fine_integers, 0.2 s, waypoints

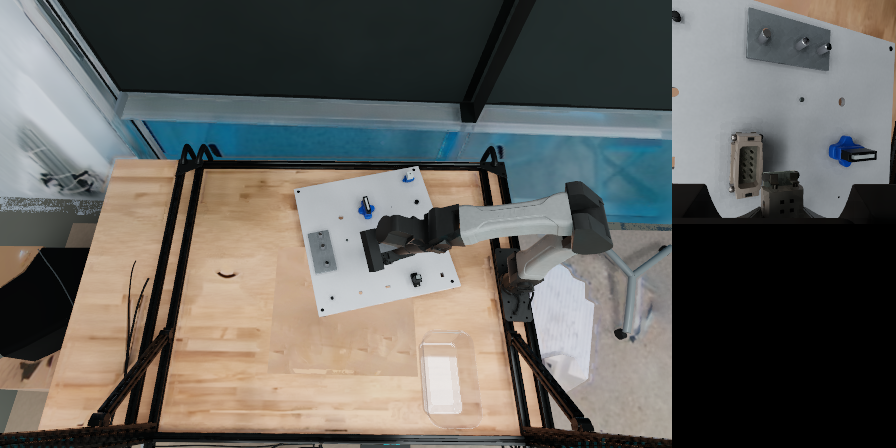R 323 -79 113, 41 -27 -87, 25 -89 39, 32. Camera 464 311 1047, 1 -42 -91, -100 -2 0
32335,-7862,11256,27039,4677,5203,3200

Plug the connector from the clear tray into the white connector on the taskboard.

32942,-8097,11678,26872,4679,5838,0
